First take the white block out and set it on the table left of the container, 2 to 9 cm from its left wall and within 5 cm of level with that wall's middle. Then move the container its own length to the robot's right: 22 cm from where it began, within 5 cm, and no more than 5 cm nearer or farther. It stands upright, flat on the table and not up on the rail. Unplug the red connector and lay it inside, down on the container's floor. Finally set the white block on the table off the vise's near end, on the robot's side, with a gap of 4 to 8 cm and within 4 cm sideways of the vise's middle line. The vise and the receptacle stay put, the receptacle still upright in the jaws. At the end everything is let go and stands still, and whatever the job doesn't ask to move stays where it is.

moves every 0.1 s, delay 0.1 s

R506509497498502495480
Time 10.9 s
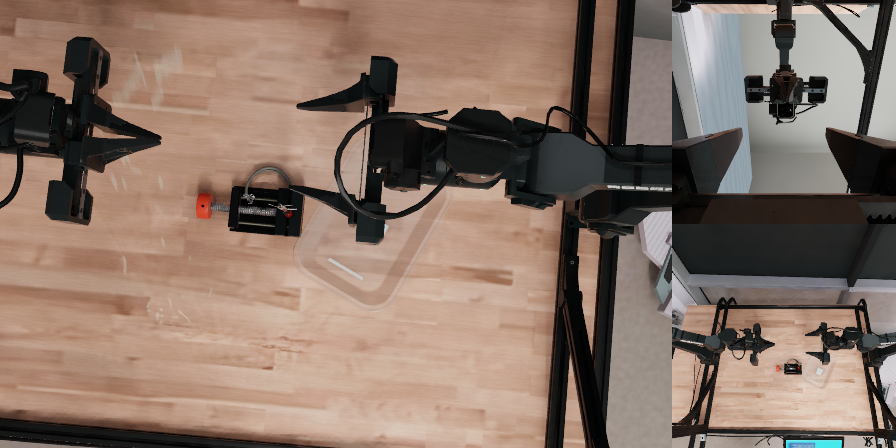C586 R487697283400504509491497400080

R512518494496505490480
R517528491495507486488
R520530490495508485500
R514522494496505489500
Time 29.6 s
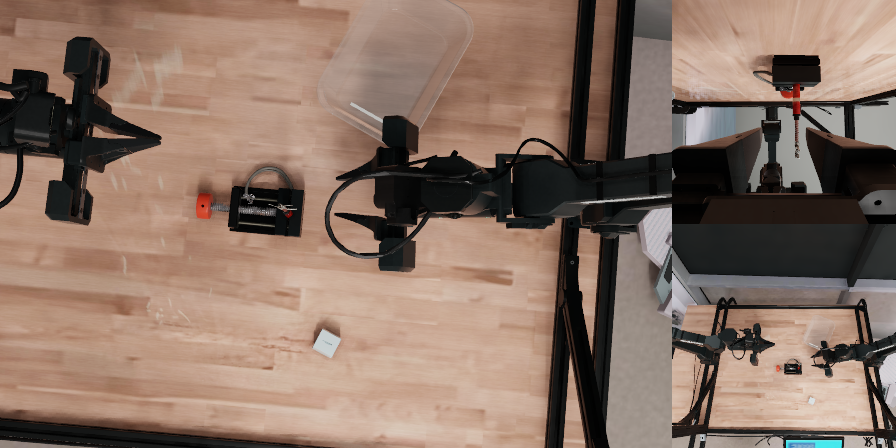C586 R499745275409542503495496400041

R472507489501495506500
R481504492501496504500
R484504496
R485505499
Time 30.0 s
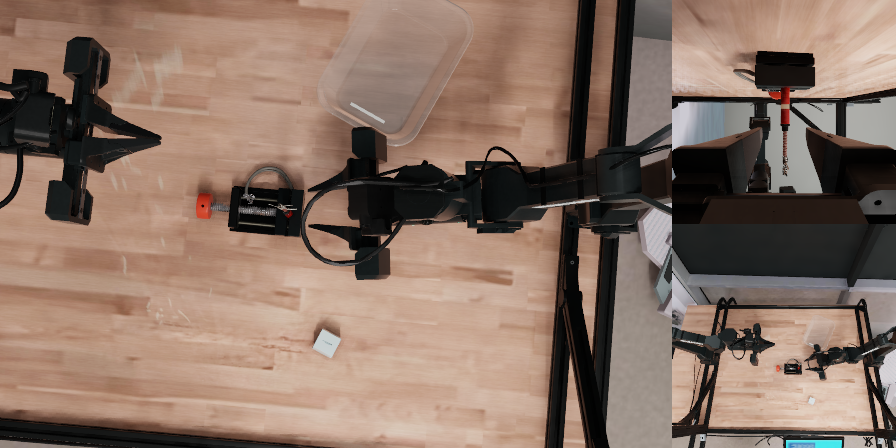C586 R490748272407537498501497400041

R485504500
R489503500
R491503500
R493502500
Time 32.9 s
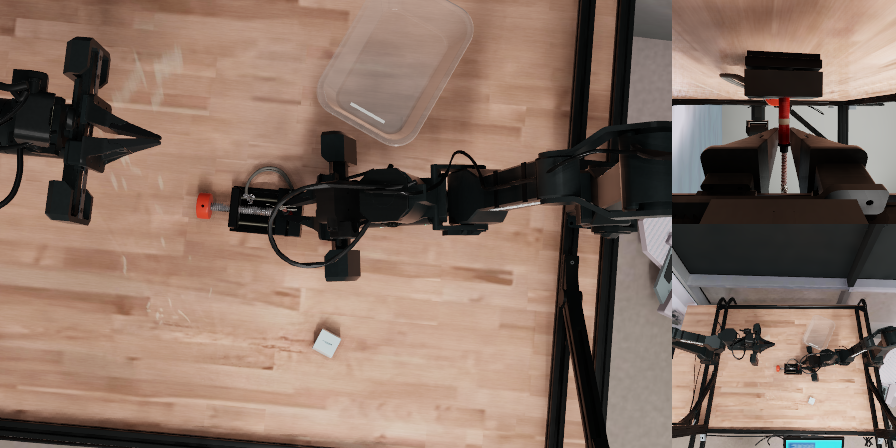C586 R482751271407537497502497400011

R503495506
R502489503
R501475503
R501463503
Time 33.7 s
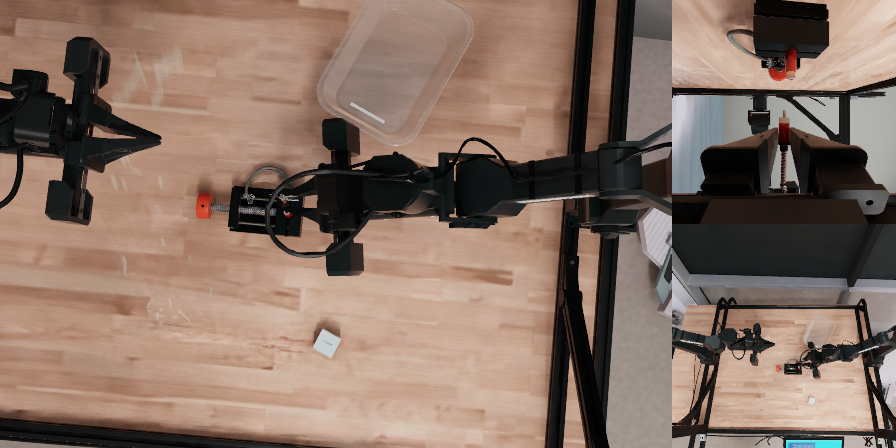C586 R482740273407537497502497400011

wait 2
R505498507501499495491
R511495513502499490491
R517493522502498485491
R521493525502498482491
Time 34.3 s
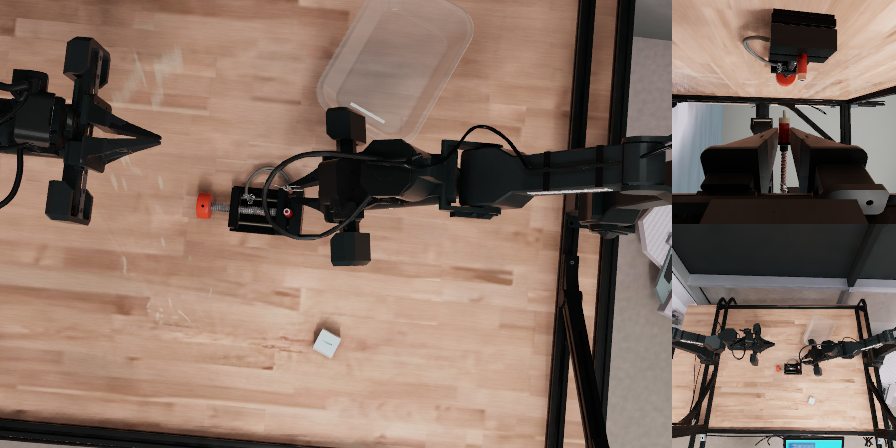C586 R486739277411546497502498400011

R523495527502497481491
R524498527503498481491
R524500528503498481491
R523501529502498482491
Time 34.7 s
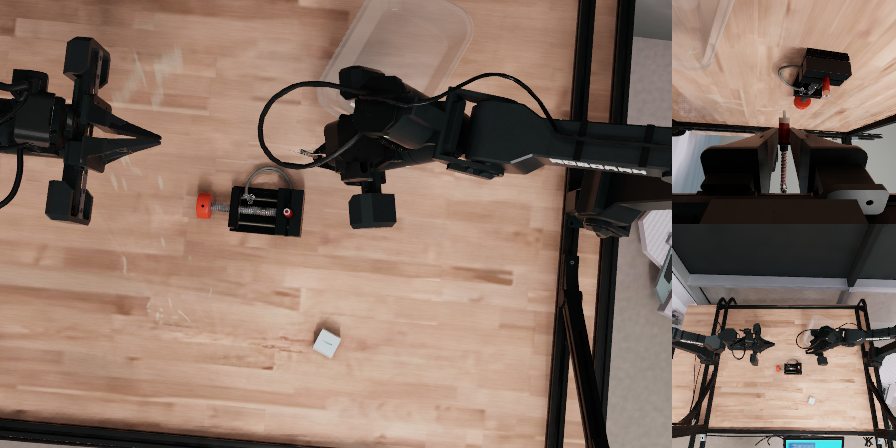C586 R496737288427568497505501400011

R514501517501498489491
R514503517501498489491
R518503523502498485491
R514501519502499489491
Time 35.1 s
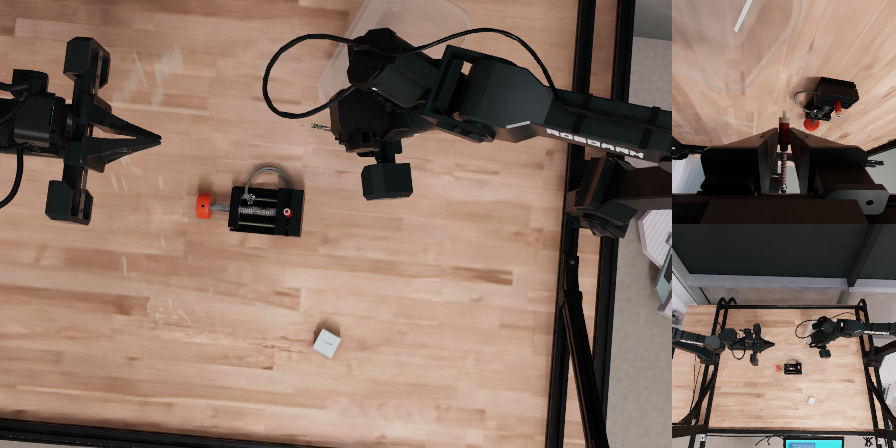C586 R504738296441581496508501400011

R515502517502499488491
R519503523502498485491
R515501519502499489491
R515502518502498488491
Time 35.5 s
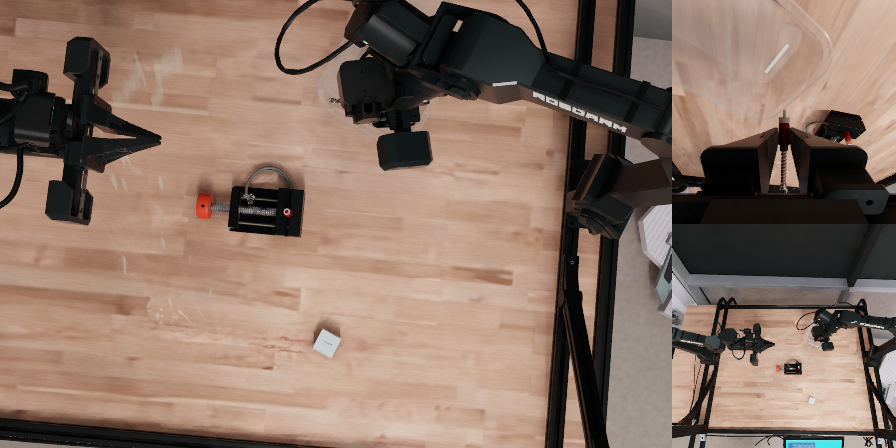C586 R512739305457590497511502401011

R518502524502498485491
R515502519502499489491
R516504518502499488491
R518505523502499484491
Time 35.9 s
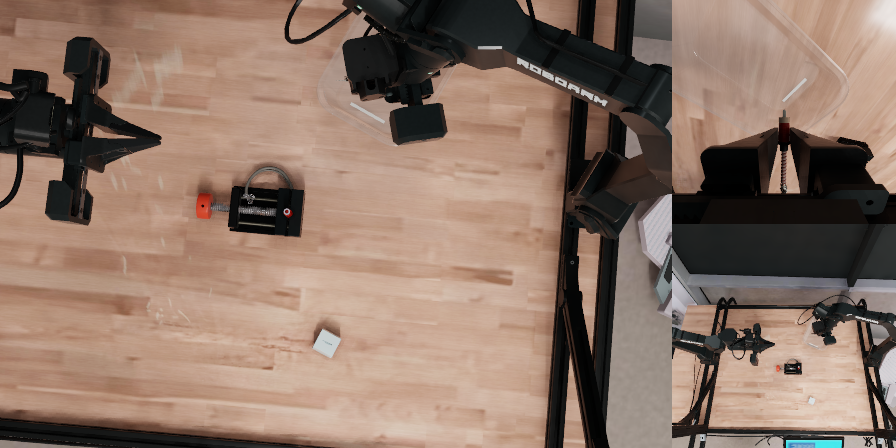C586 R518739312472596498514502401011

R522513528503498481491
R521520524502498481491
R512514515501498489491
R506519508501499492491
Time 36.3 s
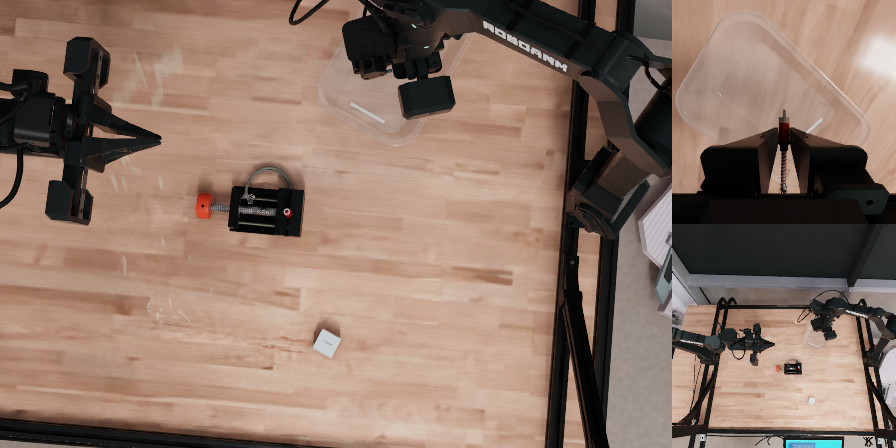C586 R526744322496600501517501401011

R503527505501499493491
R504532504501499492491
R503522503501500494491
R501517502501500497491
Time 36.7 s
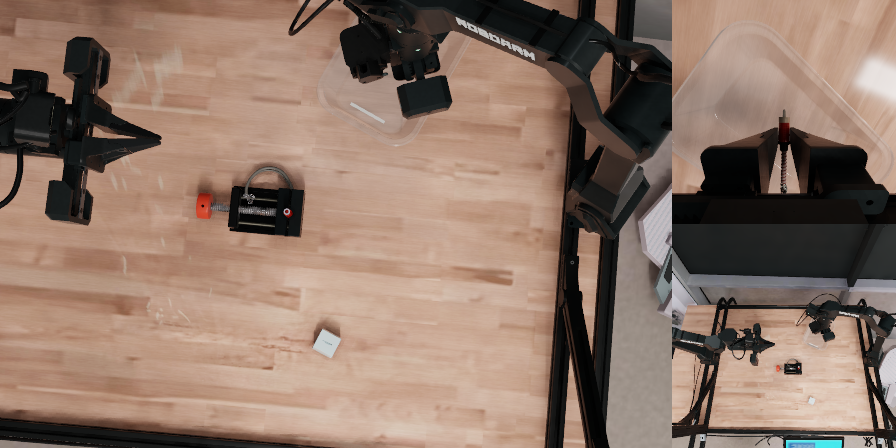C586 R528753324506600502519501402011

R500515501
R500515501
R500512501
R499509501
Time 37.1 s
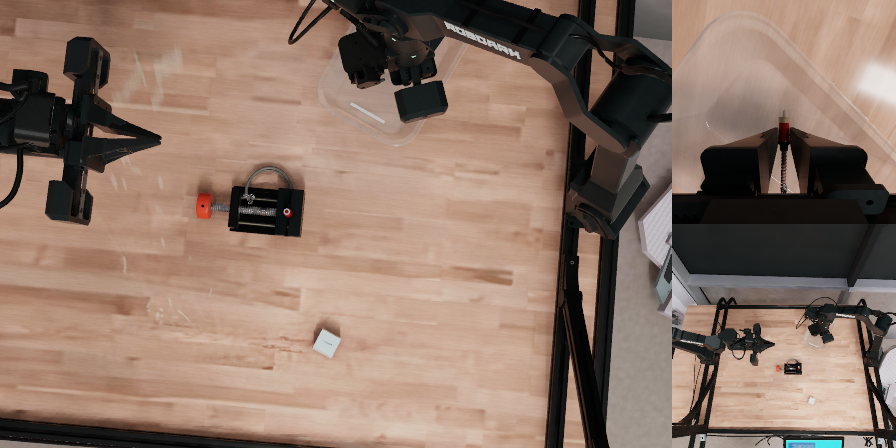C586 R528759324508600503519501402011

R500508500
R500507500
R500507500
R500506500
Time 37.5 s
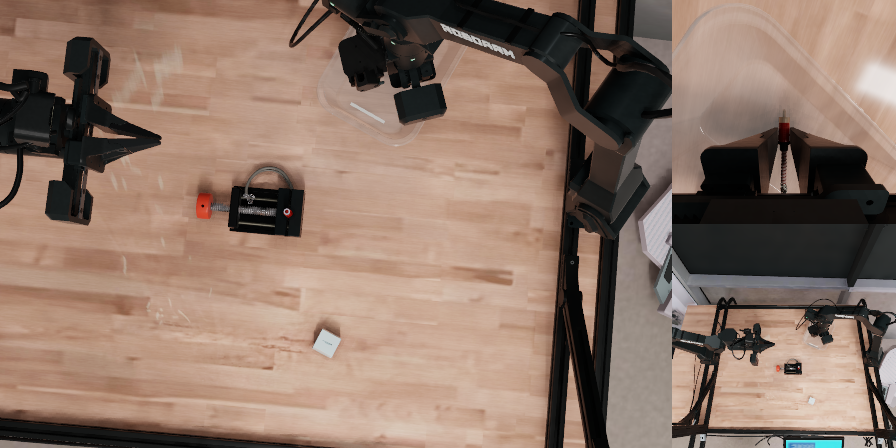C586 R528762324508600503519501402011

R500507500
R500504501
hold
hold
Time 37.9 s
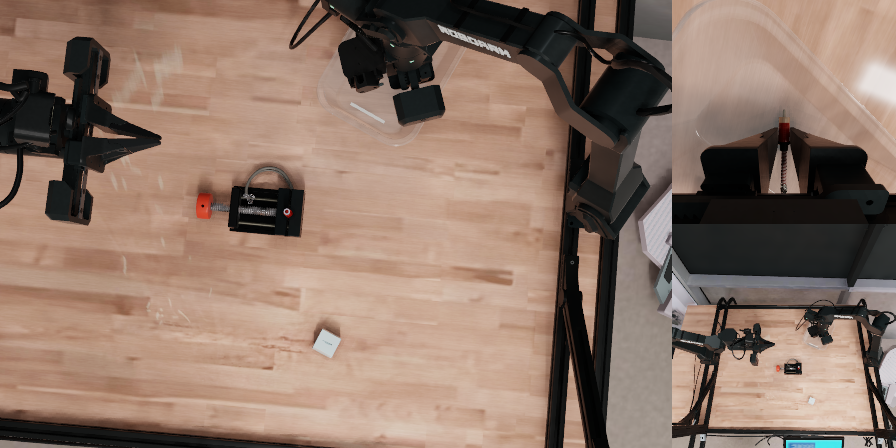C586 R528764324508600503519501402011

hold
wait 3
R500500500500500500532
R499499500500500500532
R500500500500500500525
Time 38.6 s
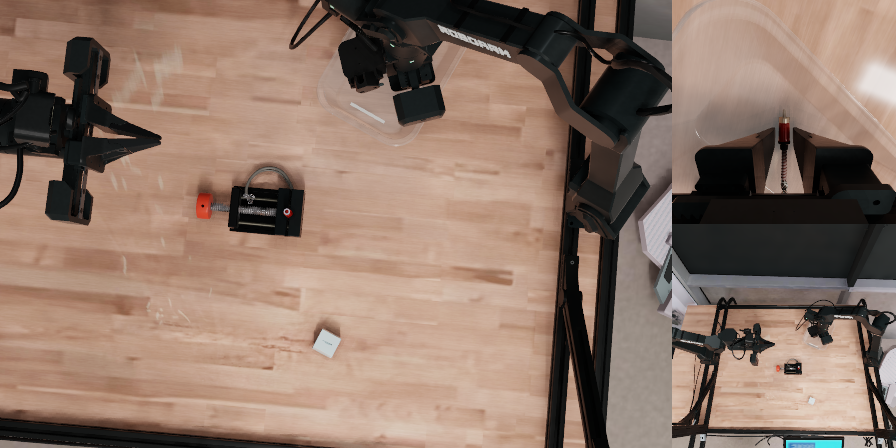C586 R528764324508600503519501402026

R500500499500500500506
R501500500
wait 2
R500485500
R501471500
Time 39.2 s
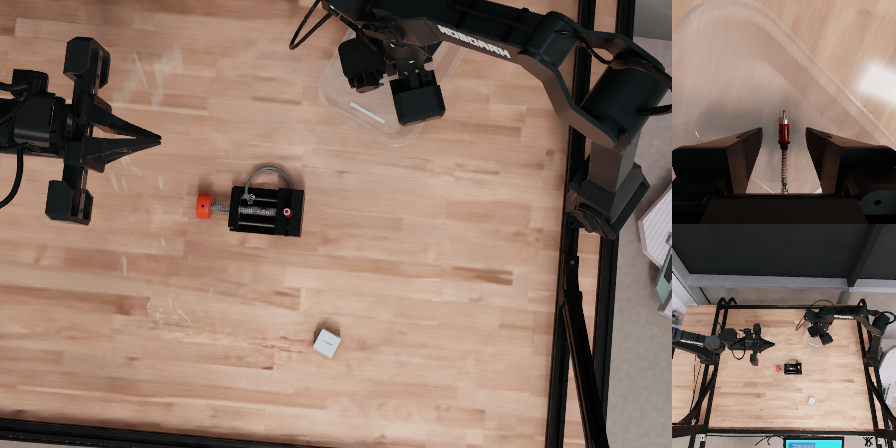C586 R528764324508600503519501402041

R499455495500501501500
R499449490500502501500
R496461478500505503500
R495477470500507505500
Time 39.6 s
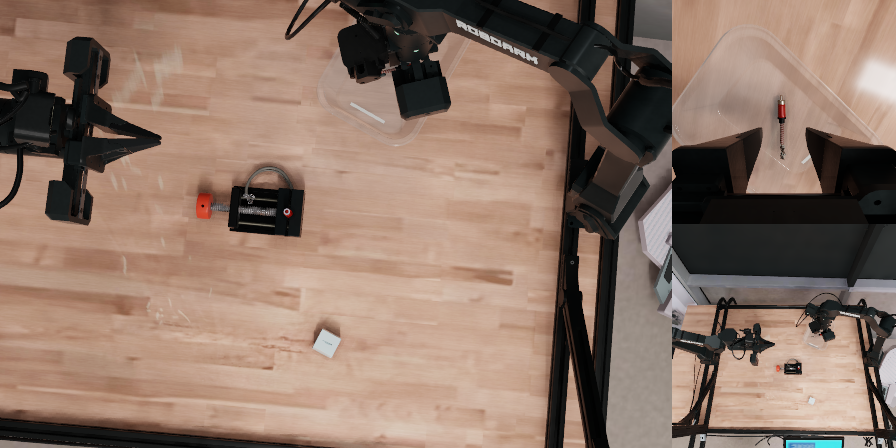C586 R528747321507600503517502401041

R494486467499508505500
R493492467500508505500
R493498465500508505500
R493501463500509506500
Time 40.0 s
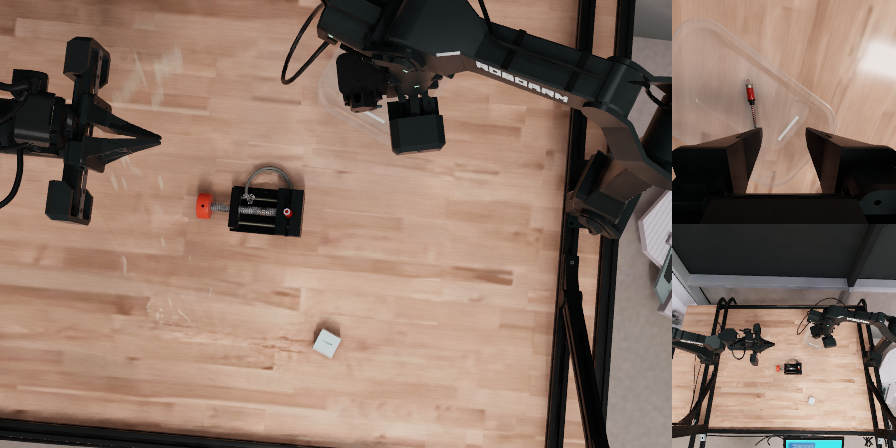C586 R525742308501600503506503400041

R496500477500506504500
R495500478500506504500
R494500470500507505500
R493501463500509505500
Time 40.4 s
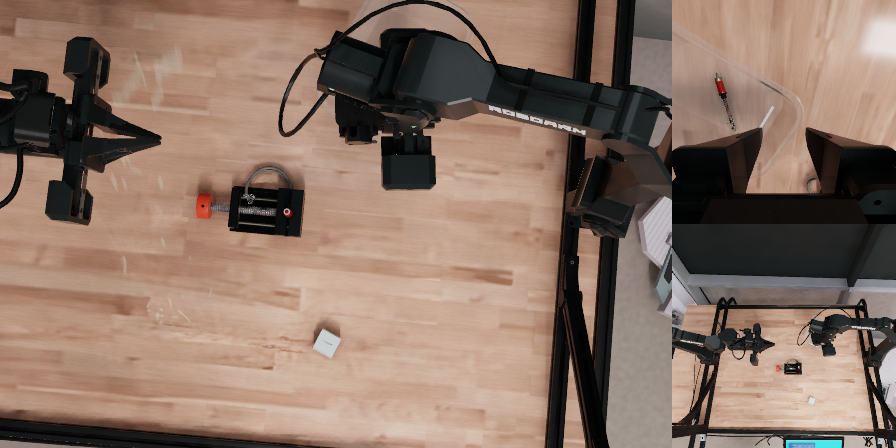C586 R523742297495600504496504400041

R496501478499505503500
R496500478500505503500
R494501471500507505500
R492502463500509506500
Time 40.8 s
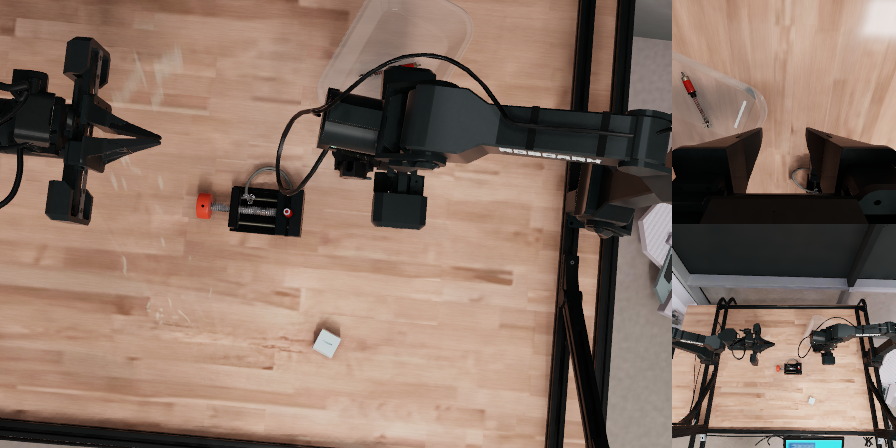C586 R521743285490599505487504401041

R495501478500505503500
R495501478500505503500
R494502472500507504500
R492503463500508505500
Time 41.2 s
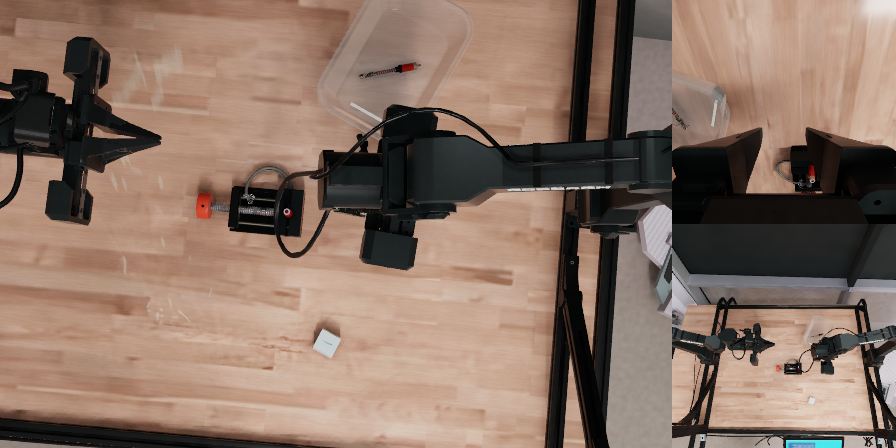C586 R518744274484599507478503402041

R495502479500505503500
R495503478500504503500
R493504472500506503500
R491504463500508504500
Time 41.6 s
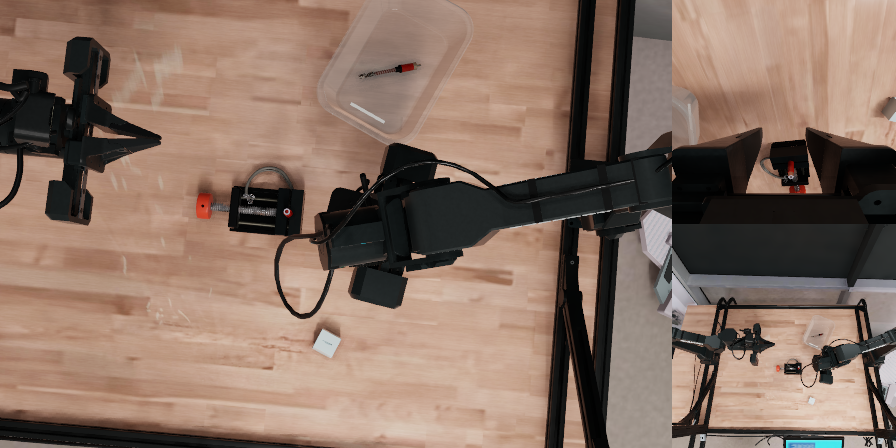C586 R515745263480598509470502405041

R494502479500505503500
R493502479500504503500
R492504474500505503500
R492505469500506503500
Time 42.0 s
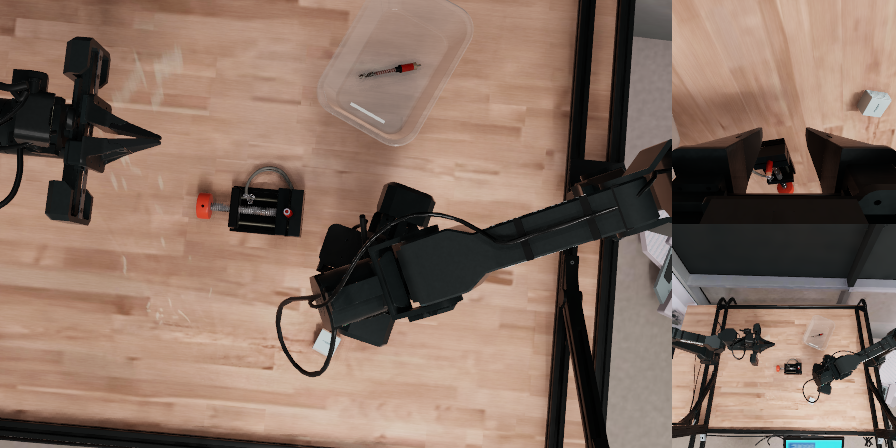C586 R512746253476597511463501407041

R494503477500504503500
R495503482500503502500
R495503484500503502500
R495502486500503502500
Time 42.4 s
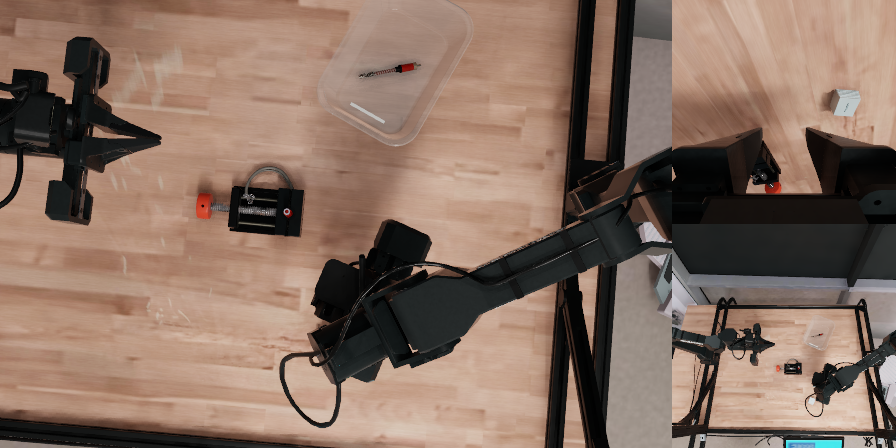C586 R509748244473596513457500410041

R496501489
R497501491500502501500
R498501493
R498501494
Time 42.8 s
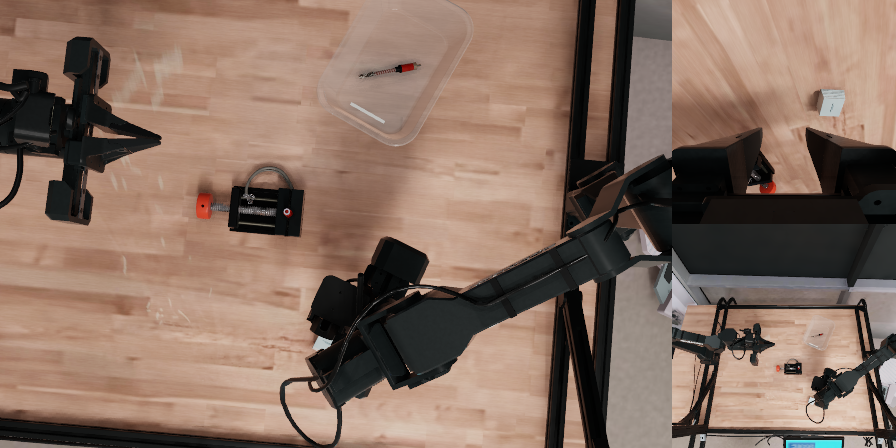C586 R507749239472595514454499411041

R498501494500501501500
R498500494
R498500494
R499501496
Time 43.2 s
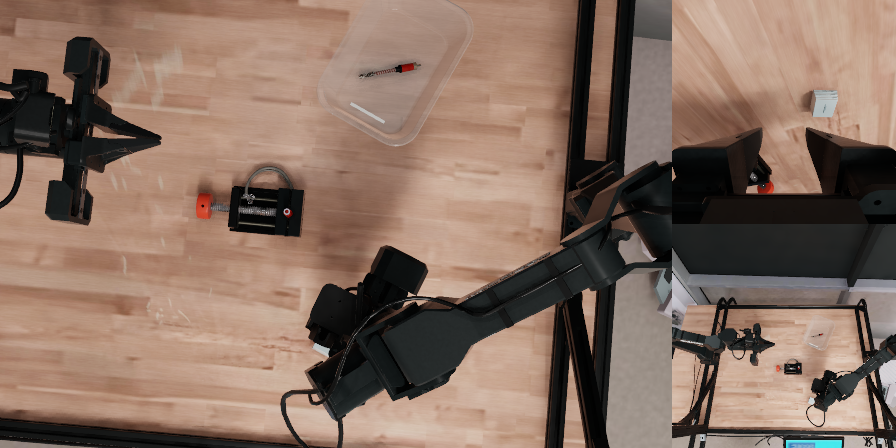C586 R507749237471595514453499412041

hold
hold
hold
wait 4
R494503492498500496519
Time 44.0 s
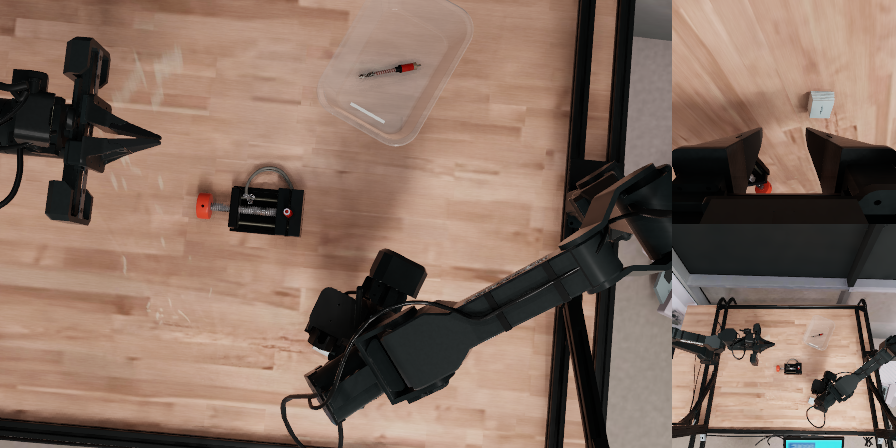C586 R507749236471595514453499412041

R487506485495500492519
R483512480494499489511
R483516480495498489500
R486515483496498491500
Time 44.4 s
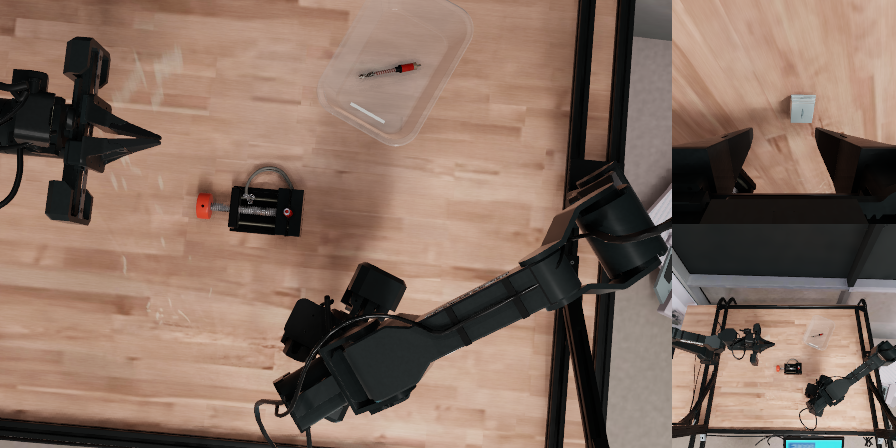C586 R502753230482598508453499412059

R492509490497499495500
R496510497
R498513499
R499514500
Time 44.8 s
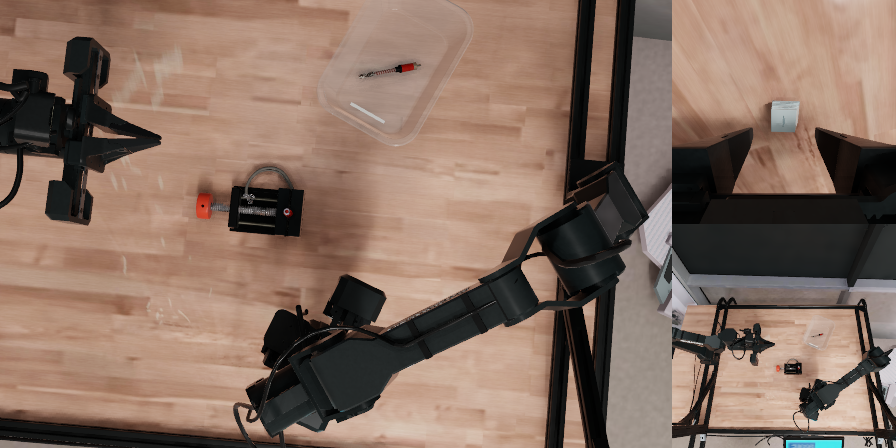C586 R499758227488599505454499411059

R499511499
R499509500
R499507500
R500507500
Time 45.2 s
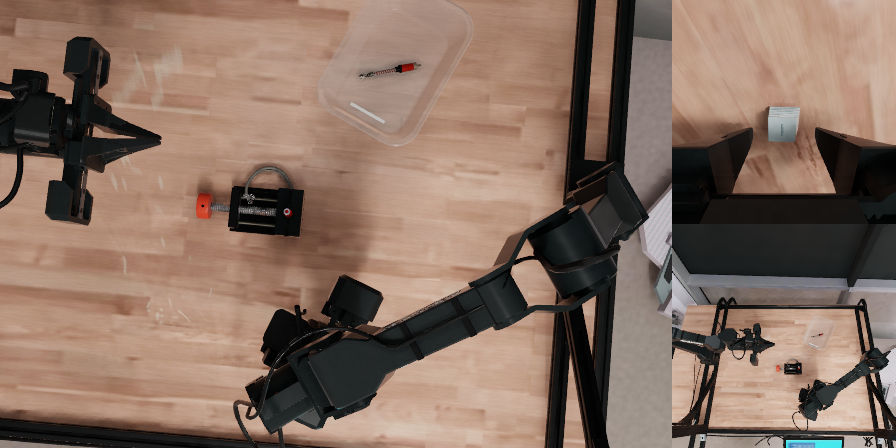C586 R498762227488599505454499411059

R500507499500500499500
R500506500
R499505500
R500503500
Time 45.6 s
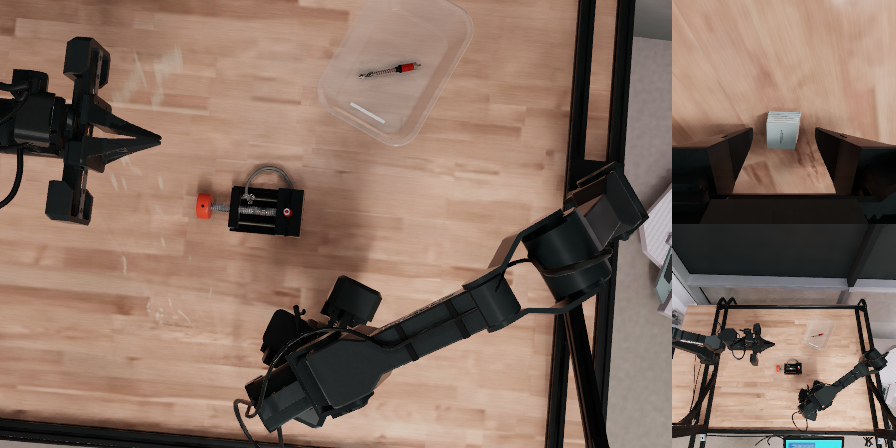C586 R498764226489599505454500411059

hold
hold
hold
hold
R500499500499500500460
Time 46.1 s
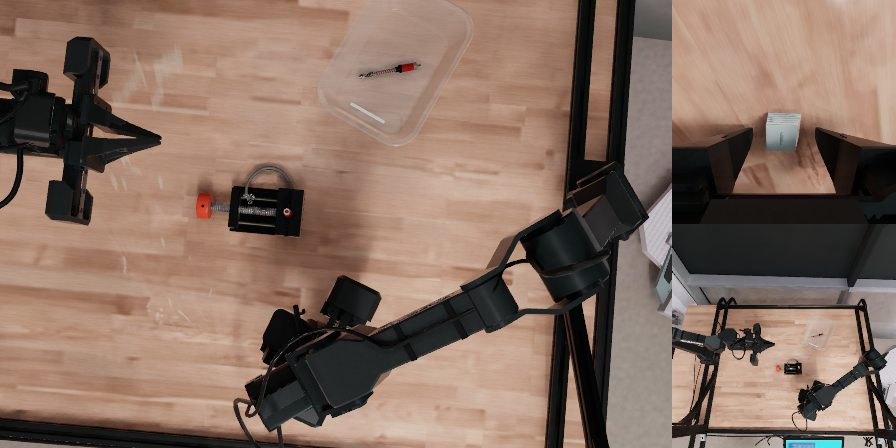C586 R498765227489599505454500411059

R501500500500500499460
R500500500500500499460
R500500500500500500472
R500501500500500500472
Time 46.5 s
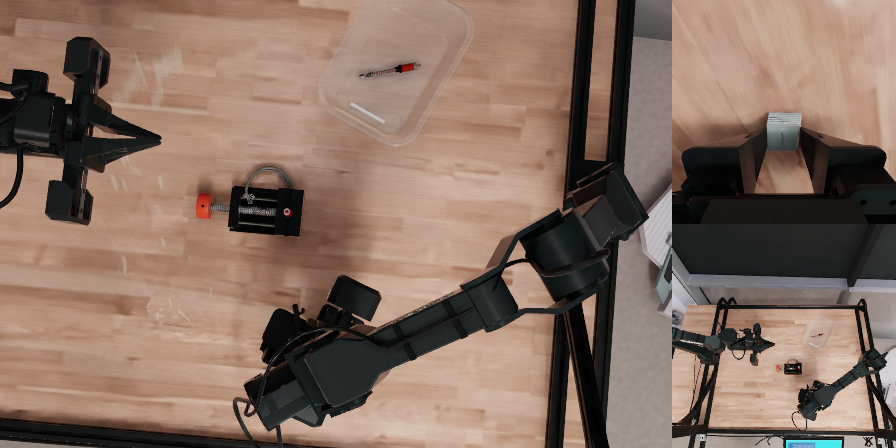C586 R498765227490599505454500411029

R500501500500500500472
R502487507500499500490
R504473515500498500490
R506477526501495501490
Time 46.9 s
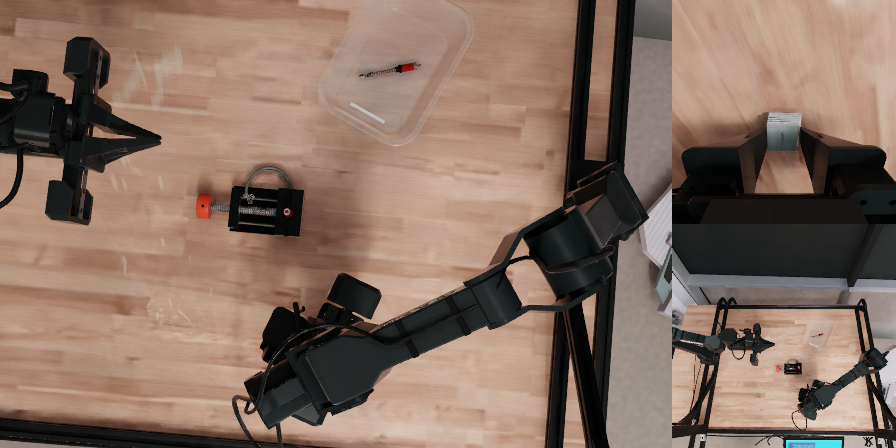C586 R498762228489599505454499411029

R507487533501492501490
R509493535501490500490
R505495522500494500490
R505499522500494500490
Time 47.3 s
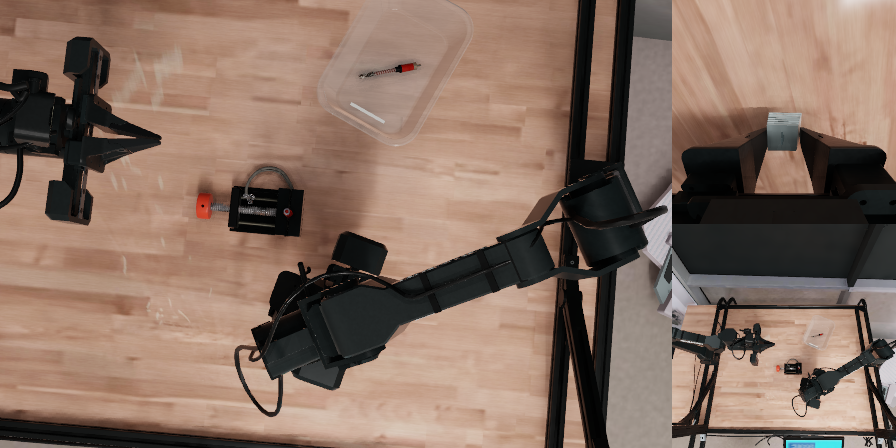C586 R502756241489599504464500407029

R507501528500492501490
R508501537501490500490
R505499524501494500490
R505501523500494500490
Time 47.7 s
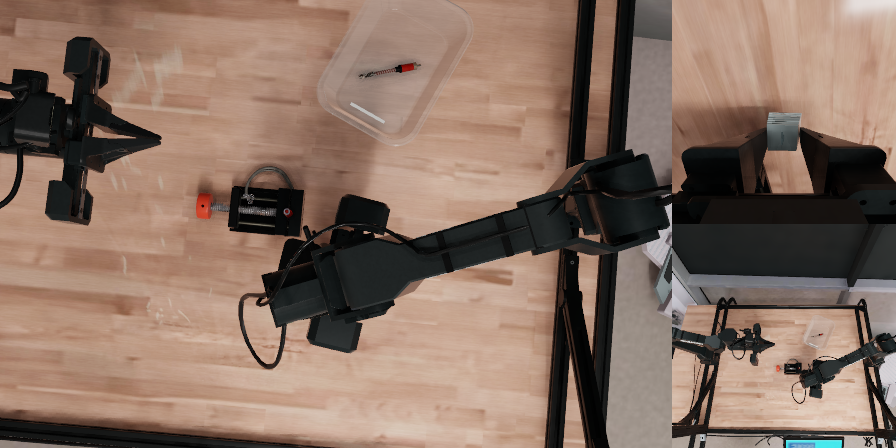C586 R504756252488599504474500403029

R508504527500492500490
R508505532501491500490
R505502524501494501490
R503507515500496501490
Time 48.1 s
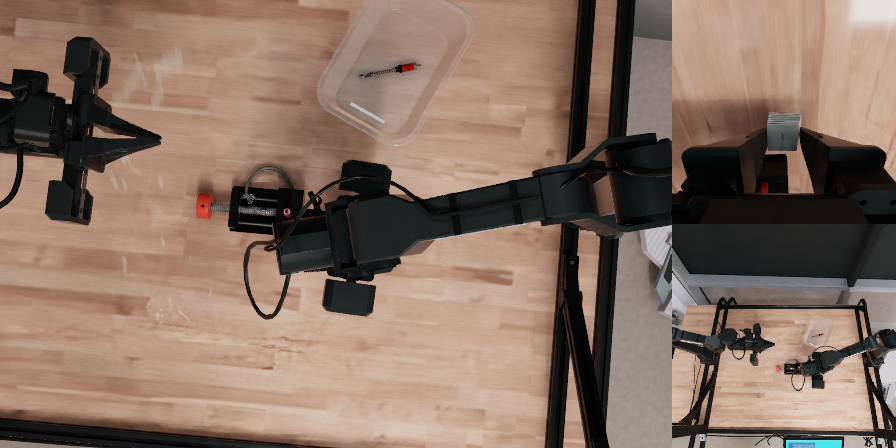C586 R507757263488599502484500401029

R502512510
R502513507
R501510505500499500490
R501508504
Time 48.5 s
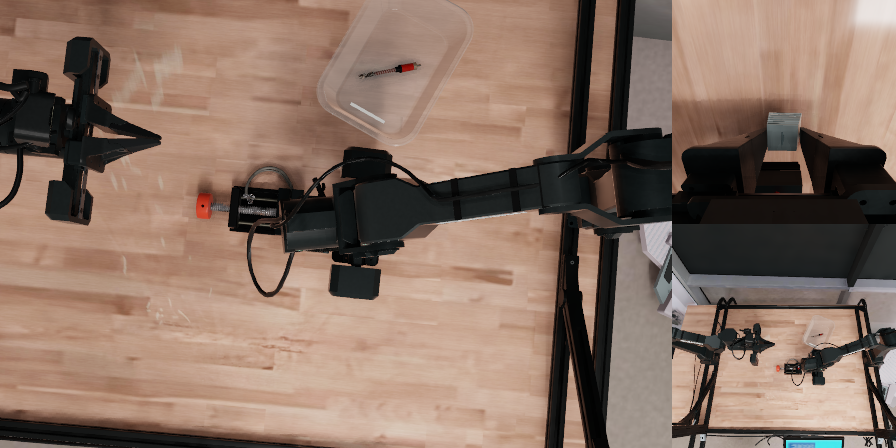C586 R508761267488599502486500401029

R501507504
R501506504500499499490
R501506503
R500505503
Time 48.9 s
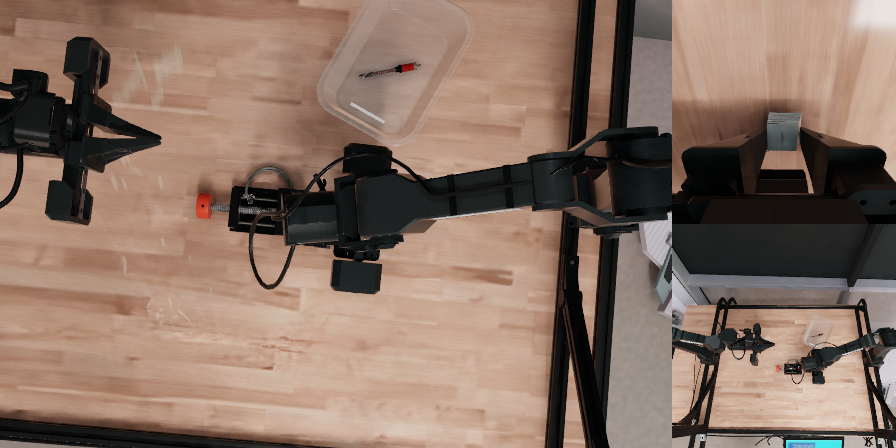C586 R509763268488599502487500401029

R501506503
R501504502
R501502501
hold
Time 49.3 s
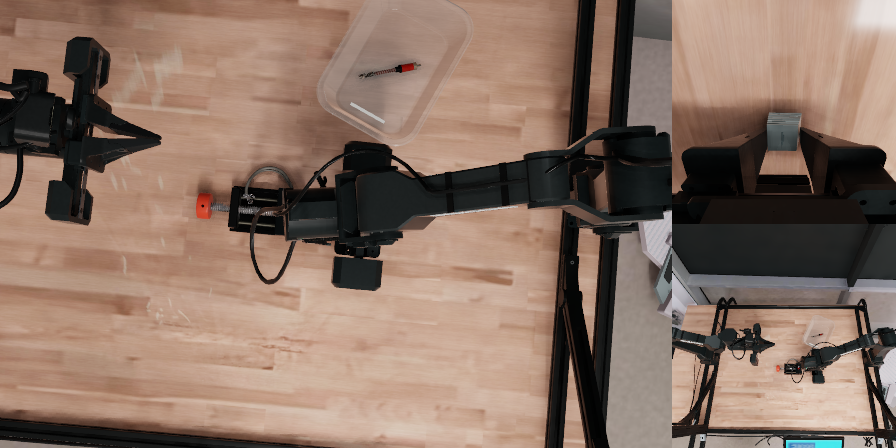C586 R509765269488599502488500401029

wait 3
R500500500500499500523
R500500500500499500523
R500500500500500500520
hold
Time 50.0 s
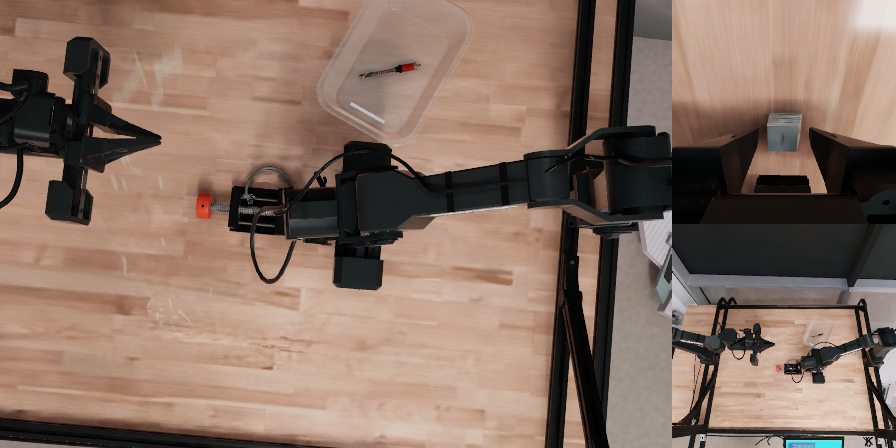C586 R509765269488599501489500401049

hold
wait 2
R503489500
R506477499
R512464499500500505500
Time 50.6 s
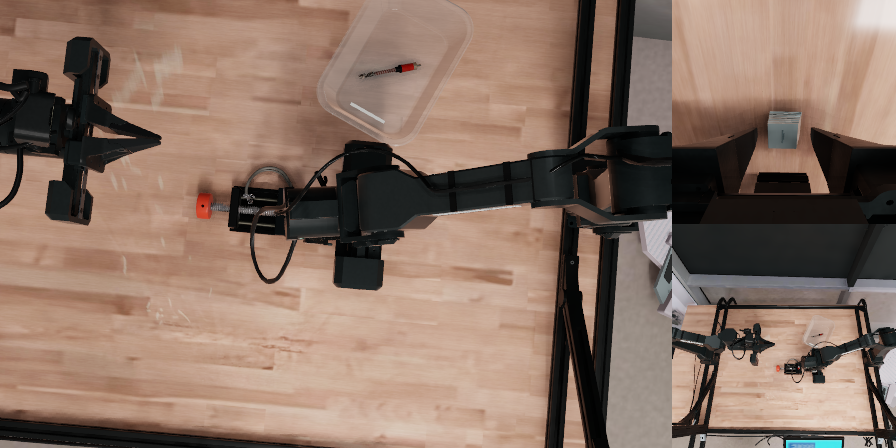C586 R510762269488599501489500401051

R518458498500500509500
R520462498501500514500
R521469499502500516500
R520473499502501517500
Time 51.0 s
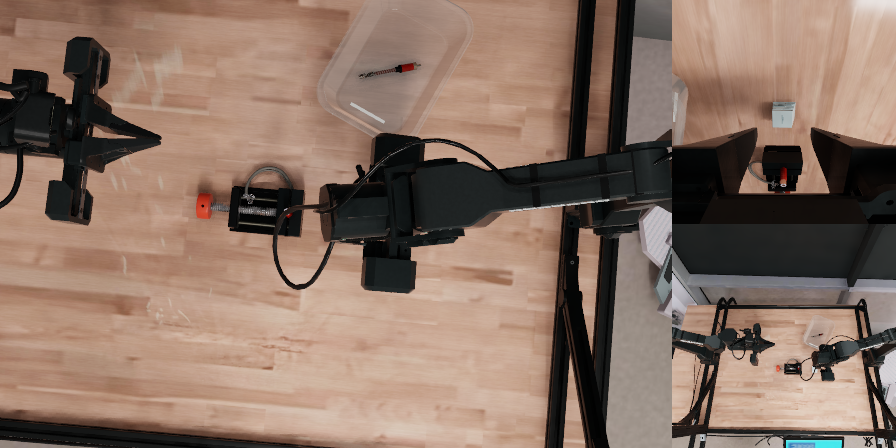C586 R516748268474597502489499401051

R519473498502500517500
R518474498501500516500
R517477499501500514500
R510487500501500508500
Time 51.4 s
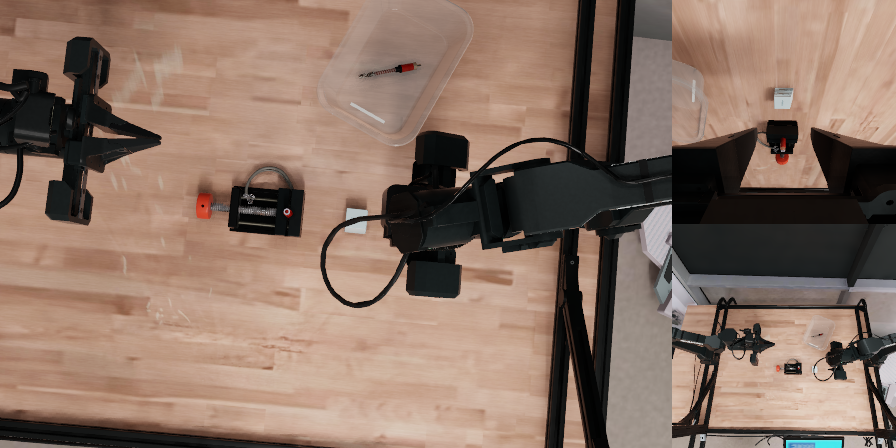C586 R523737268453588504489499401051

R503496500
hold
hold
hold
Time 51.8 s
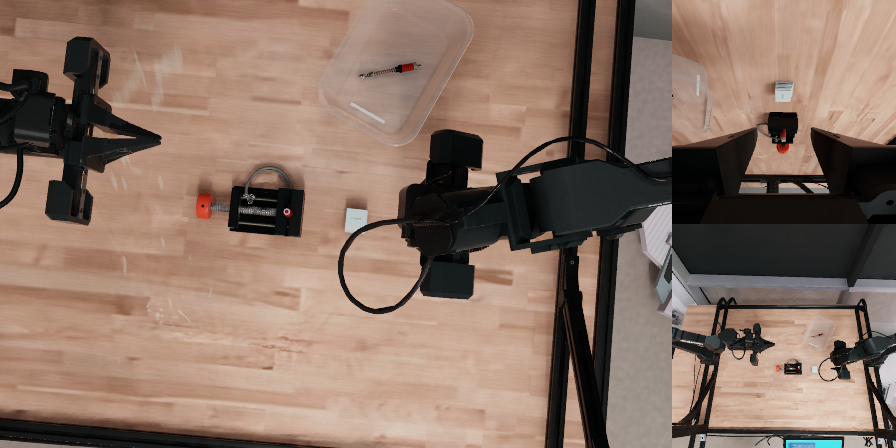C586 R524735268449586505489499401051

hold
hold
hold
hold
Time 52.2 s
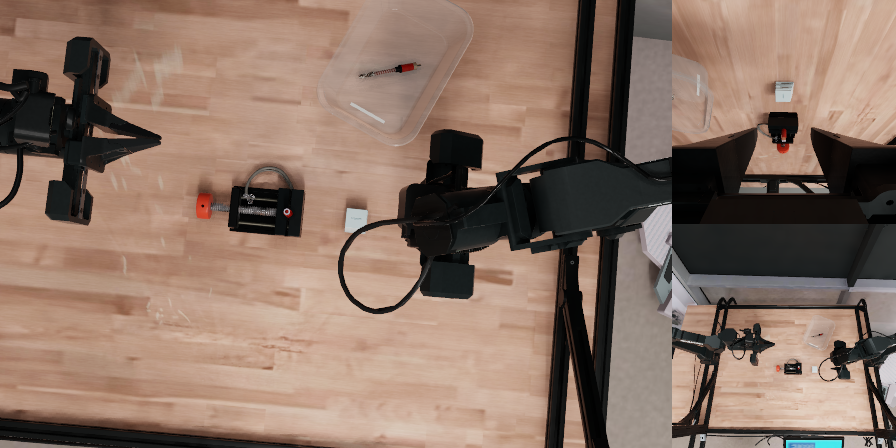C586 R524735268449586505489499401051

hold
hold
hold
hold
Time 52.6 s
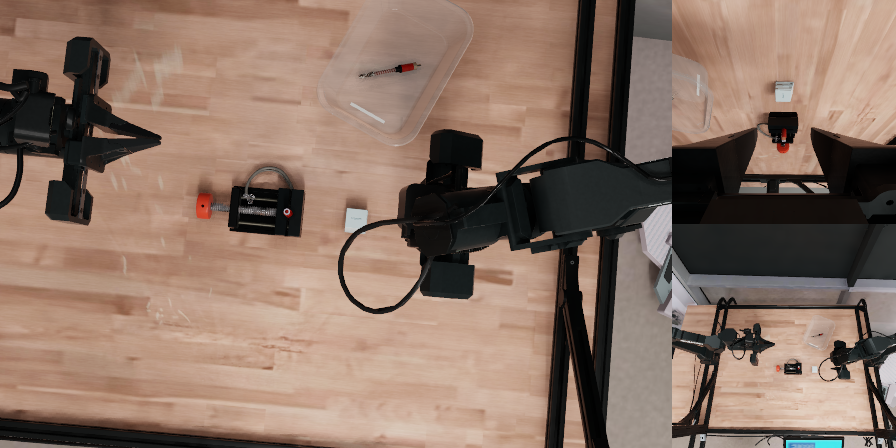C586 R524735268449586505489499401051

hold
hold
hold
hold
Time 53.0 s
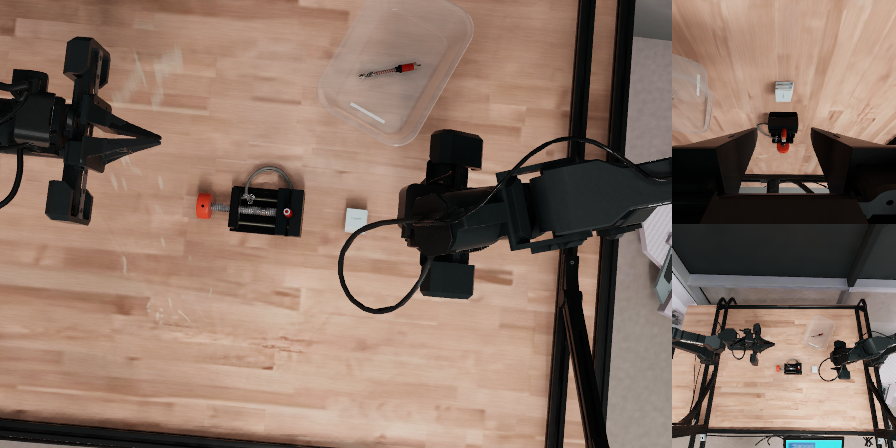C586 R524735268449586505489499401051

done
